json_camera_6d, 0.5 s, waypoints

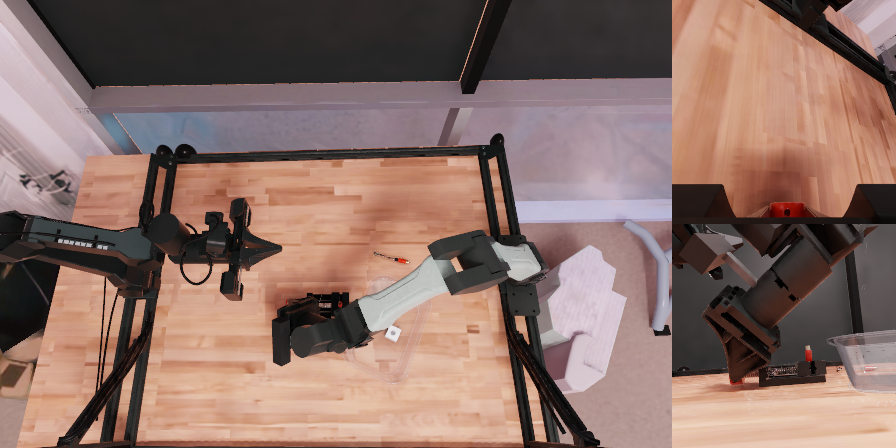R -102 194 1056, -74 -14 65, 0 -98 -21, 29. Camera 1072, -1 -40 -92
{"arm": {"position": [-0.102, 0.194, 1.056], "rotation": [-0.668, 0.156, -0.728, 0.001, -0.978, -0.211], "gripper": 0.029}}

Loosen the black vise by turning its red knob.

{"arm": {"position": [-0.102, 0.190, 1.044], "rotation": [-0.662, -0.493, -0.564, -0.010, -0.747, 0.665], "gripper": 0.000}}
